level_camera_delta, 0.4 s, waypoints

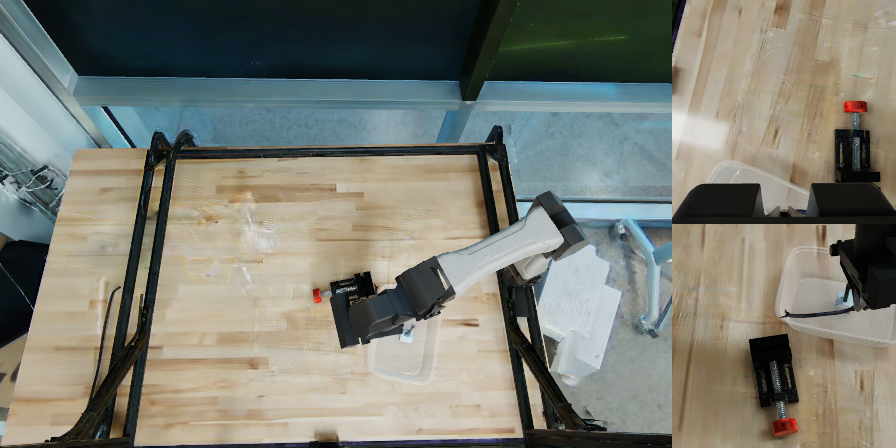R 88 931 181, -40 91 -6, -23 -3 97, 5. Camera 1074, 0 92 40, 100 0 0

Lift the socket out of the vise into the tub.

R517511477509505479495
